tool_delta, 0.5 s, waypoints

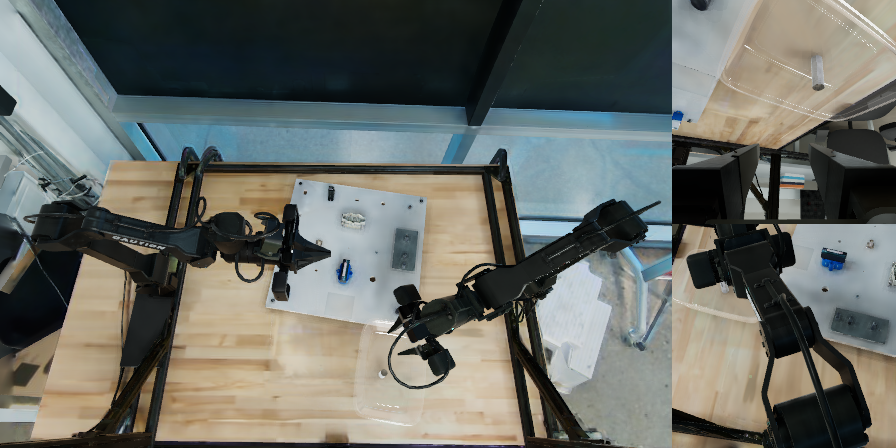R 135 896 141, -66 71 -26, 39 3 -92, 44. Camera 1046, 0 91 42, 100 0 0

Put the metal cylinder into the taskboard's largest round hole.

R538540569490519493495
